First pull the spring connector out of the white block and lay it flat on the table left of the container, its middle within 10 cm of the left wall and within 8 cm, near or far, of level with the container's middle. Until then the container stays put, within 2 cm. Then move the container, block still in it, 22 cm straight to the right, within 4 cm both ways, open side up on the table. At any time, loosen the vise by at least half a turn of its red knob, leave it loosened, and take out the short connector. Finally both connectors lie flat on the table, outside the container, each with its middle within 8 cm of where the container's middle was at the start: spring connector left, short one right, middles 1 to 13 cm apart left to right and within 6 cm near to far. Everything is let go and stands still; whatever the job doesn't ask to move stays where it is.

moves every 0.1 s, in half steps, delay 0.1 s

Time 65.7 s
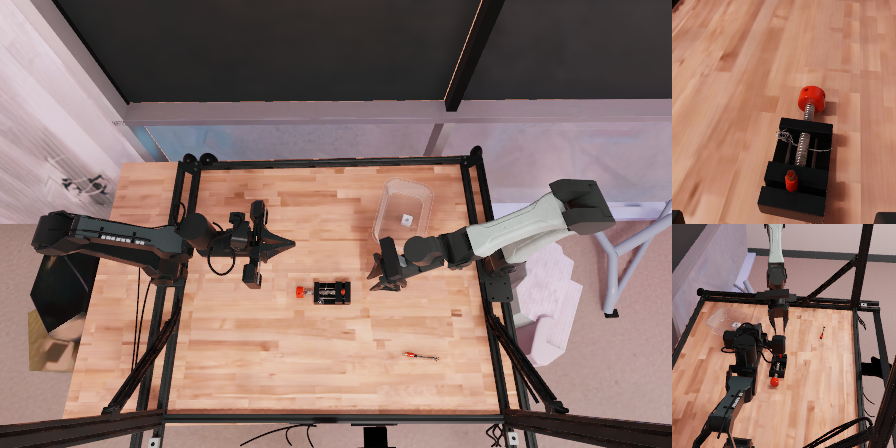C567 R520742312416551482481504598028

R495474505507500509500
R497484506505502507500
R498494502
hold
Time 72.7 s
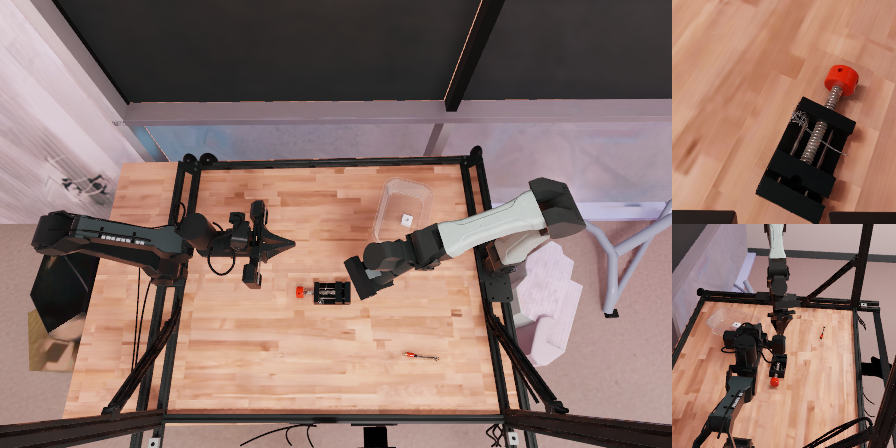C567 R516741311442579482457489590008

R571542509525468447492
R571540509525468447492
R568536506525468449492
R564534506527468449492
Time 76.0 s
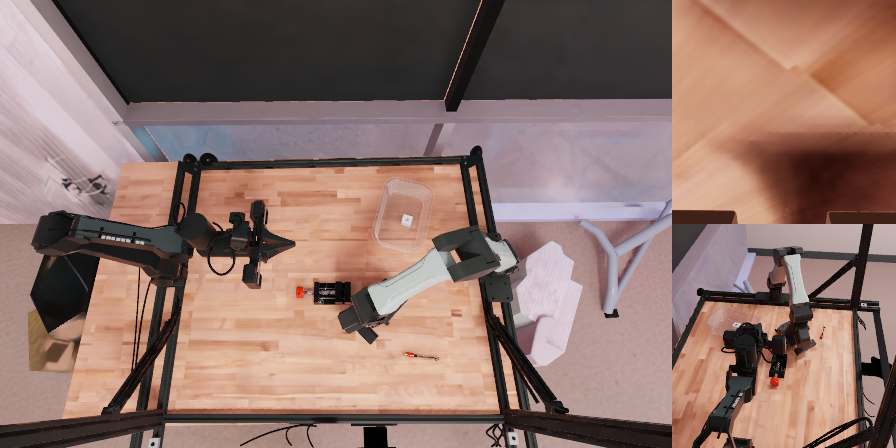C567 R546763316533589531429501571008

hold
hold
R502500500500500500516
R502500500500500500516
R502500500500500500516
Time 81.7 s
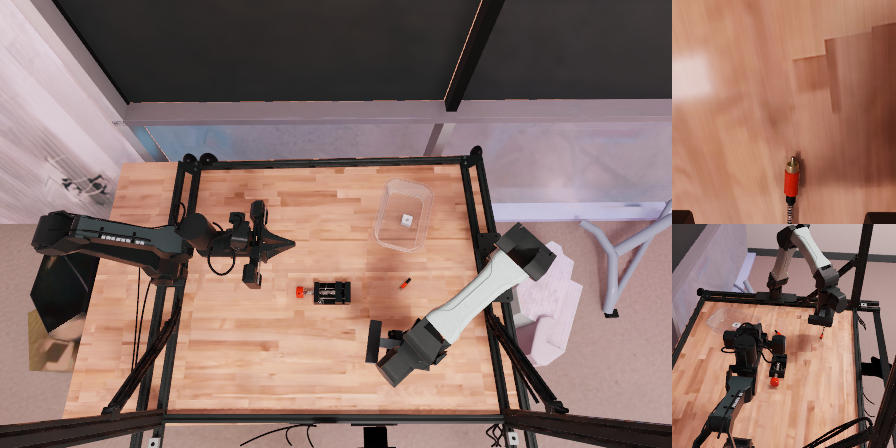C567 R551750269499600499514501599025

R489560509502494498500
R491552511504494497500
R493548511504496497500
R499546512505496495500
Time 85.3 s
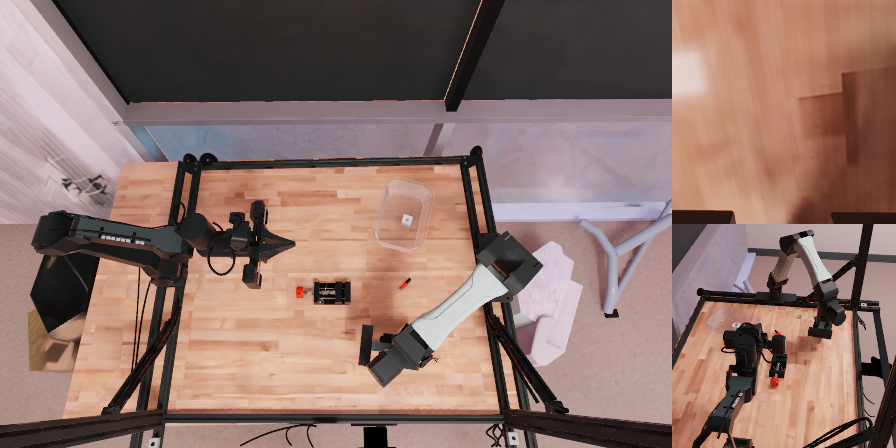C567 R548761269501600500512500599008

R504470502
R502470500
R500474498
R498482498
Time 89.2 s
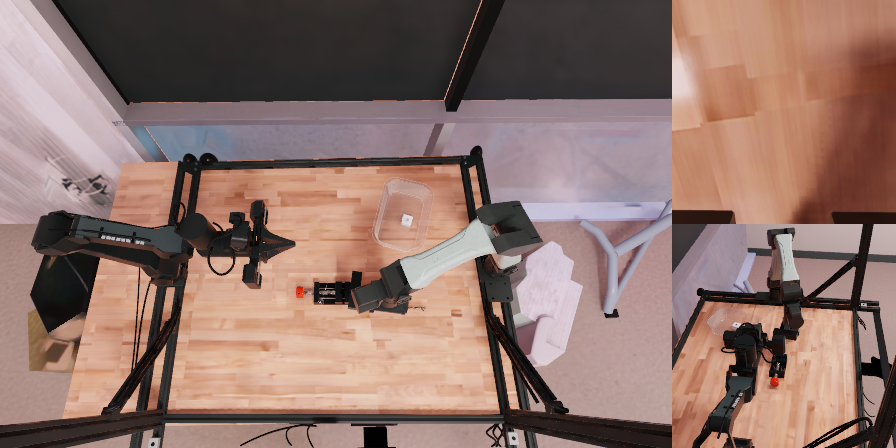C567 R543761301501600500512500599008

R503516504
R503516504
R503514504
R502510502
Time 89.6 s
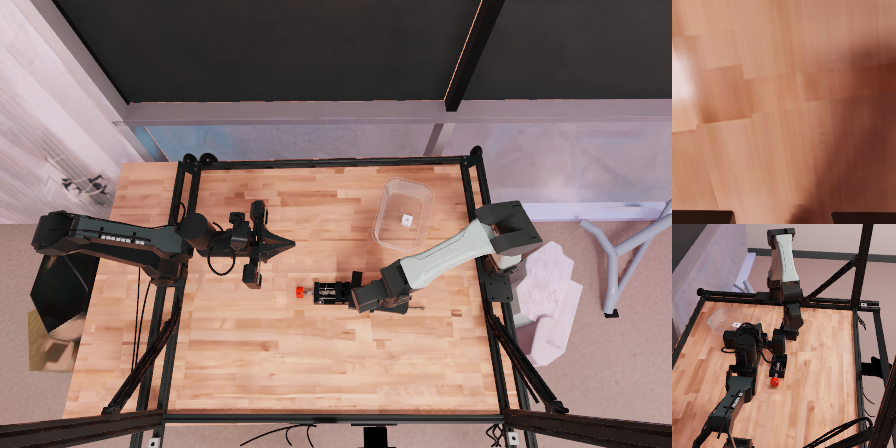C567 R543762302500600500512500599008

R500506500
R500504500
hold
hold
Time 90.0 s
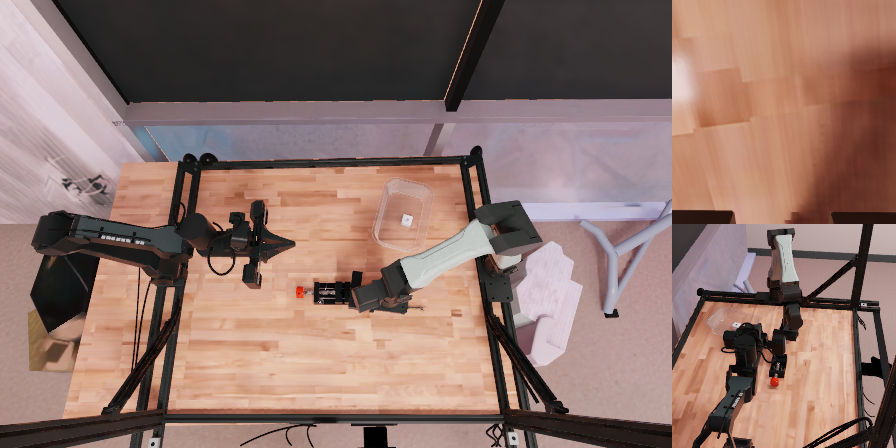C567 R543763302499600500512500599008

R504502500
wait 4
R502502500500500498518
R502502500500500498518
R502502500500500498517
hold
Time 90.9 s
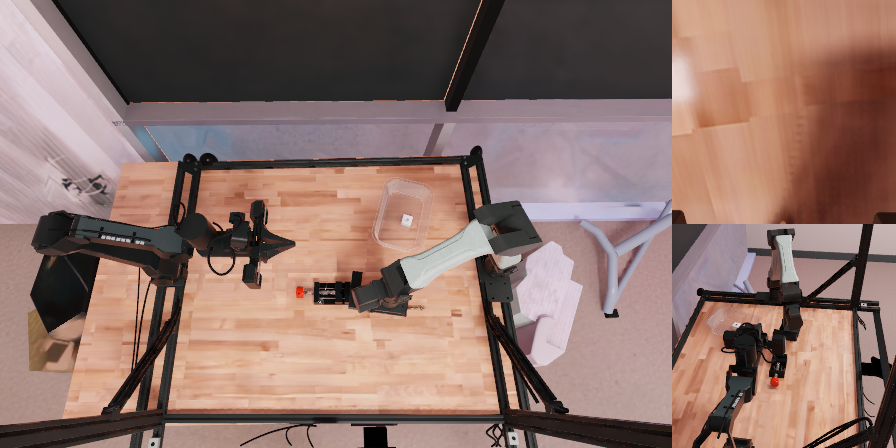C567 R543763302500600500512500599027

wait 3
R500482500
R502466500
R506440503
R508416503
R515398506
R525388511499500506500
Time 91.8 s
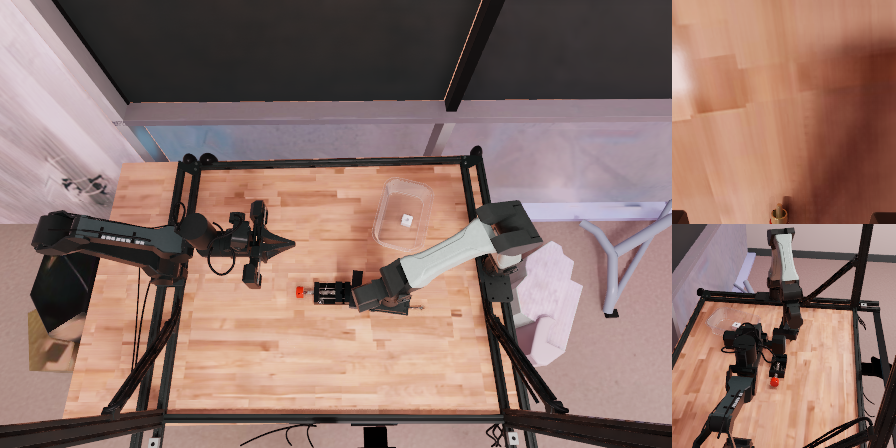C567 R544759302502600501512499599027

R529400512
R529418512
R521444509
R513460506
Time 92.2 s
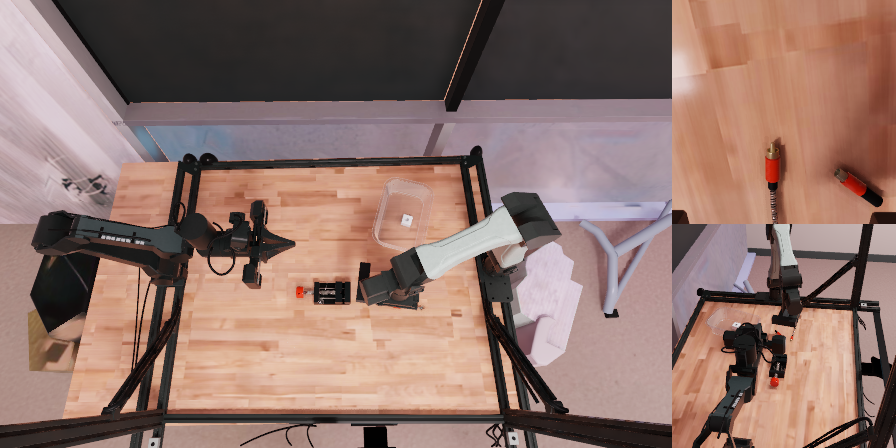C567 R548748303502600500512499599027

R504468502
R498468502497500508500
R496472501497500508500
R494480499497500506500
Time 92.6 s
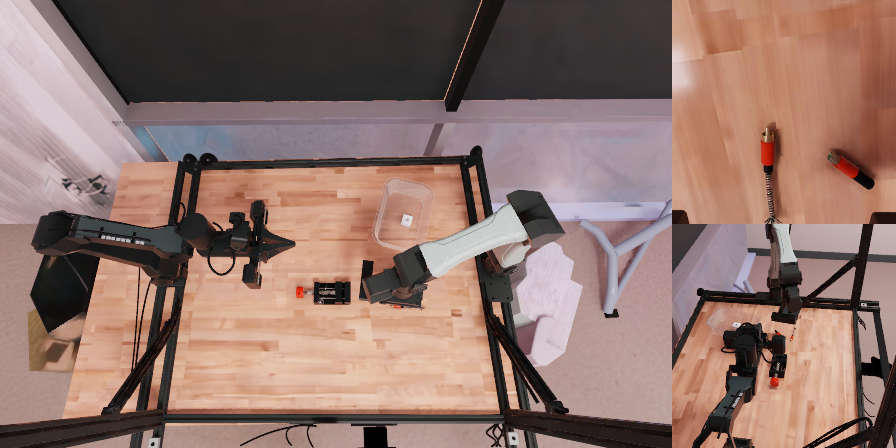C567 R549745304501600500512499599027

R496494500
hold
R502504500
R500504500
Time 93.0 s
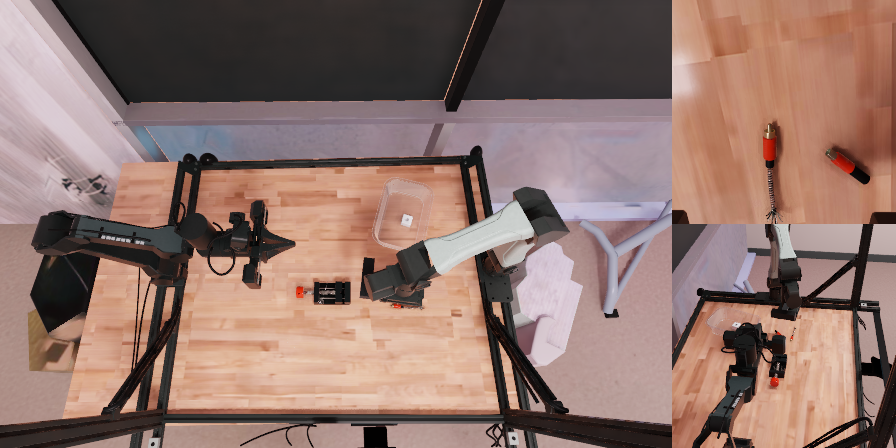C567 R549743304500600500512500599027

R502504500
R502504500
R502504500
R500504500
R500504500
R500504500
R500504500
R500504500
R500504500
R500504500
R502504500
R502504500
R500504500
R500504500
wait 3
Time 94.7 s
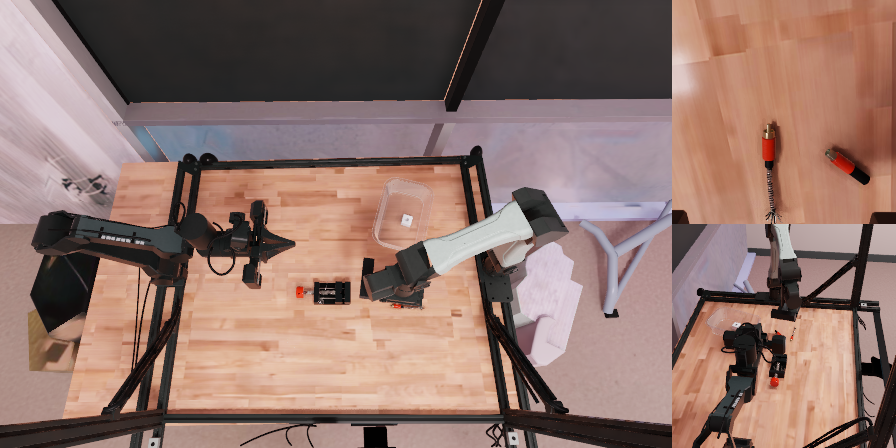C567 R549743304500600500512500599027

done
